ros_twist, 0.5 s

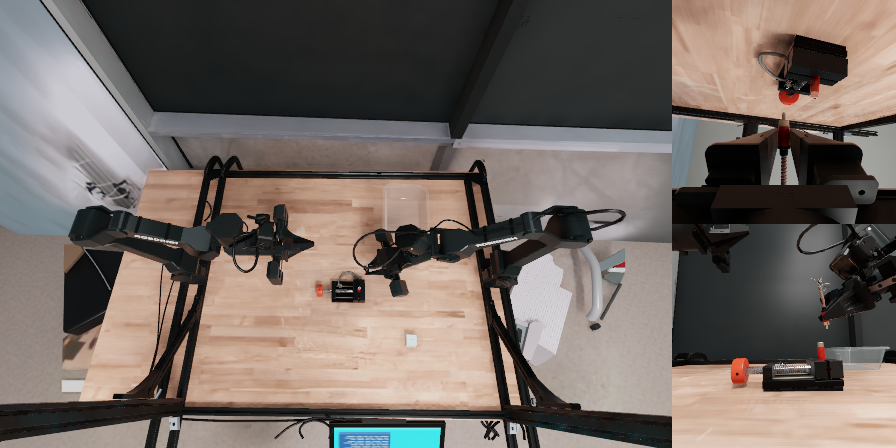R 389 15 110, 81 15 -57, -24 97 -8, 11. Camera 473 324 1046, 1 -44 -90, -100 -2 0

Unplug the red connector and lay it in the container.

twist: {linear: {x: -0.059, y: -0.103, z: 0.000}, angular: {x: -0.34, y: 0.40, z: 0.37}}
gripper: {position: 0.000}
